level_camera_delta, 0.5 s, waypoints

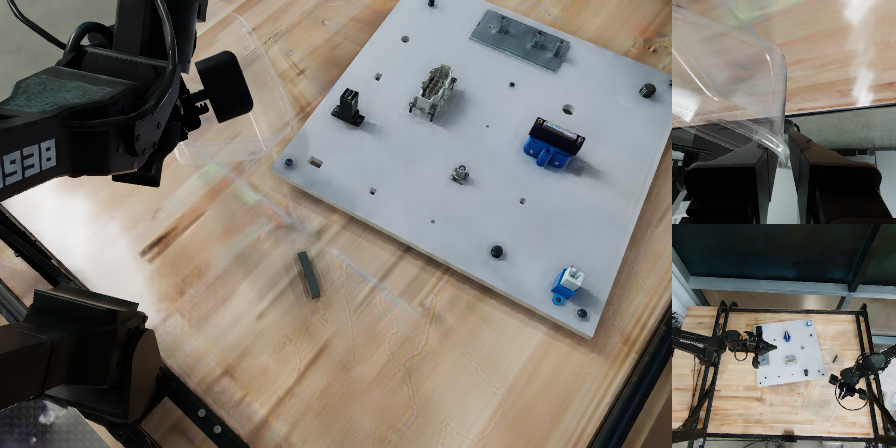R -190 462 372, -26 72 65, -91 5 -42, 6. Camera 551, 1 89 46, 100 -1 0

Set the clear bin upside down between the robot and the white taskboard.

R499396507462523549494
